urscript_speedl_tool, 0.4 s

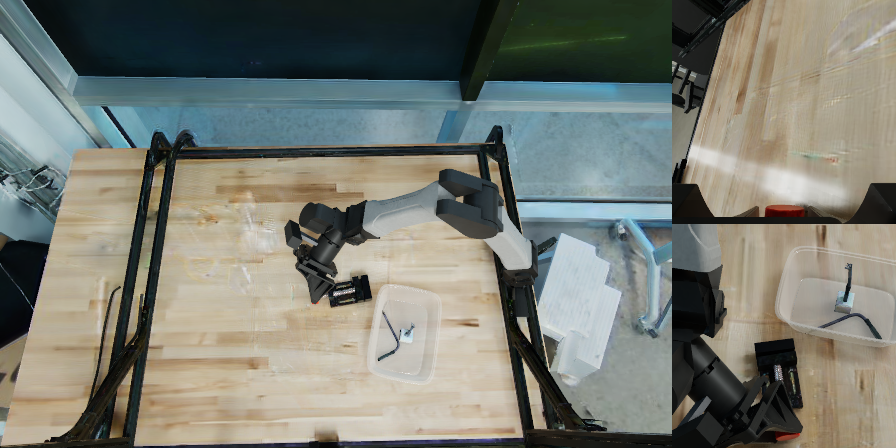R -47 1047 276, -55 55 -63, -16 67 73, 42. Camera 1074, 0 92 40, 100 0 0

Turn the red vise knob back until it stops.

speedl(in_tool([-0.001, -0.002, 0.006, 0.00, 0.00, 0.01]), a=5)
rq_move(192)
